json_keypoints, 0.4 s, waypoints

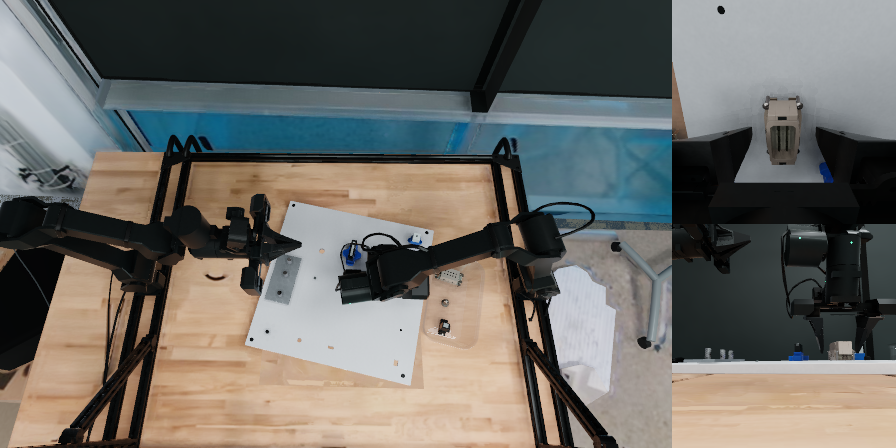R 358 16 55, 1 -26 -97, 100 0 1, 62. Camera 456 307 1022, 1 -42 -91, -100 -2 0
{"arm": {"points": [356.5, 47.3, 171.2, 316.3, 16.1, 55.0, 398.7, 16.4, 55.6]}}

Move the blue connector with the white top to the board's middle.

{"arm": {"points": [346.0, 27.6, 220.1, 324.3, -15.8, 102.6, 402.4, 15.3, 106.8]}}
